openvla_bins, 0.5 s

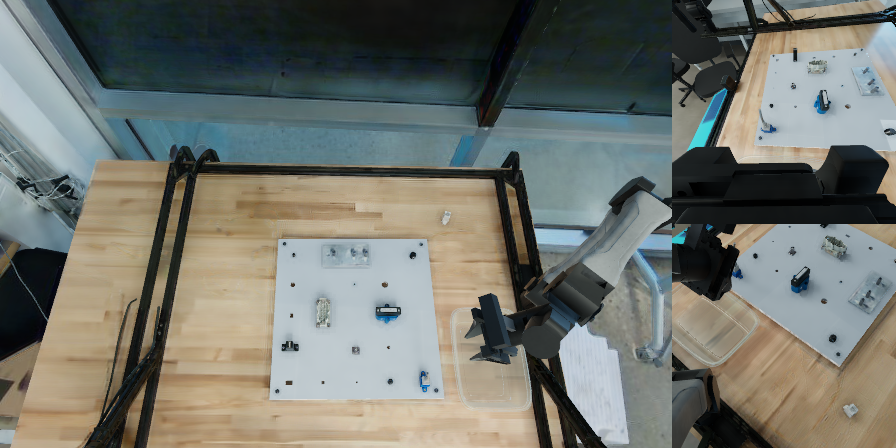R 285 257 896, -73 40 56, -7 -85 52, 43. Camera 1039, 2 -44 -90

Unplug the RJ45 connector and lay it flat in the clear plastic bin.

111 163 130 147 92 146 149
